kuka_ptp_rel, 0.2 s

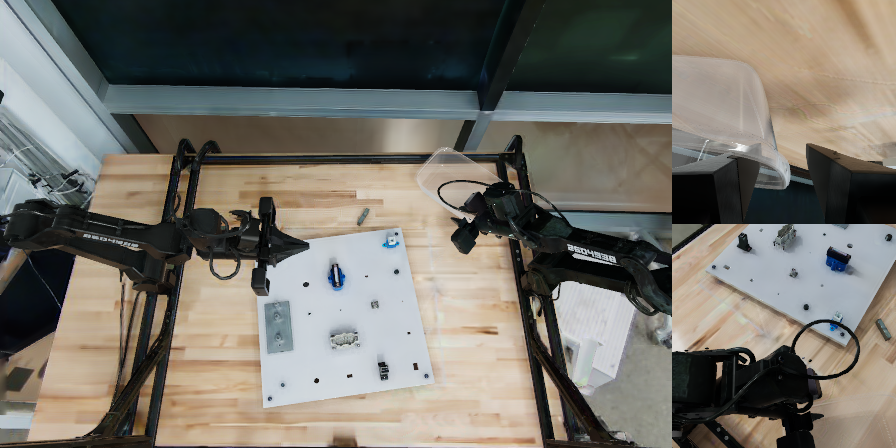R joints -46 50 9 -3 0 -8, 171 -176 48, 50 -51 -70, 65 76 -9, 33. Camera 465 308 1047, 2 -41 -91, -100 -1 -2

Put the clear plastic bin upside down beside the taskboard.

PTP_REL {A1 0.10, A2 -0.19, A3 0.04, A4 -0.04, A5 0.07, A6 0.04}
GRIP(34.1)
